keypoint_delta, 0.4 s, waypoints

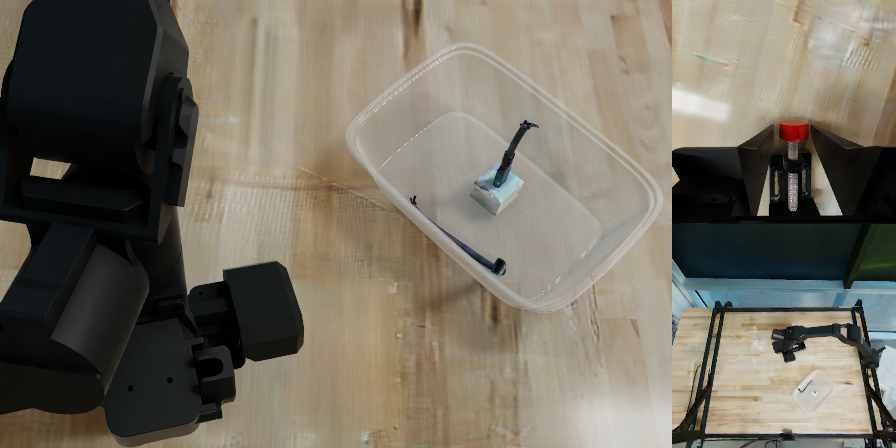R -115 526 151, -5 96 -28, -96 -13 -26, 42. Camera 556, 1 88 47, 100 -1 0

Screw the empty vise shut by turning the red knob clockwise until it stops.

R446506484595461527609515530
